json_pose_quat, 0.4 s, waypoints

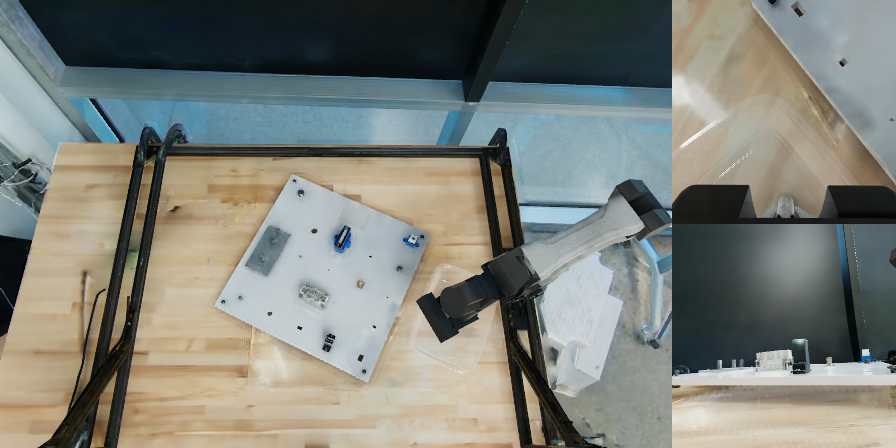R 182 84 49, 40 21 -89, 46 -89 0, 13. Camera 449 296 1067, -2 -40 -92, -100 0 2
{"arm": {"position": [0.182, 0.084, 0.049], "rotation": [0.058, -0.945, -0.229, -0.228], "gripper": 0.013}}

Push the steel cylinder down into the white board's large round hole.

{"arm": {"position": [0.182, 0.084, 0.099], "rotation": [0.056, -0.945, -0.227, -0.229], "gripper": 0.000}}
